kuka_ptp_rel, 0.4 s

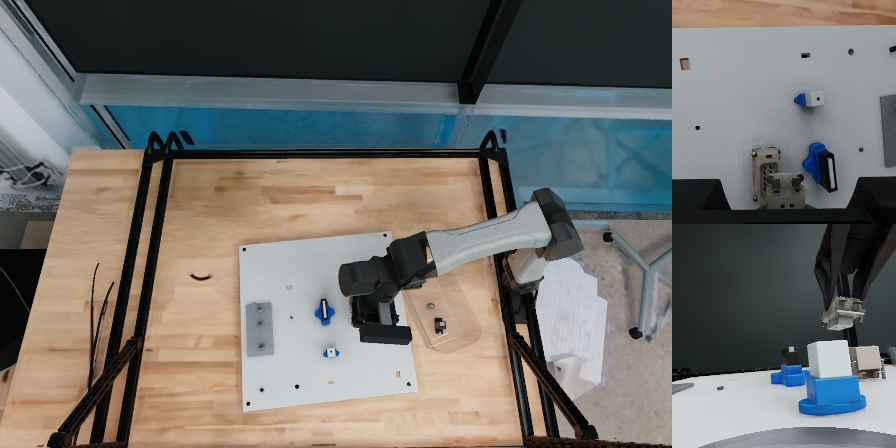R joints 12 100 85 -56 -12 -77, 385 76 123, 26 27 -93, 96 -1 27, 31. Camera 446 312 1061, -1 -41 -91, -100 0 1

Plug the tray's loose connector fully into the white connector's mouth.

PTP_REL {A1 0.05, A2 1.02, A3 -0.18, A4 0.09, A5 0.09, A6 -0.11}
GRIP(0.0)
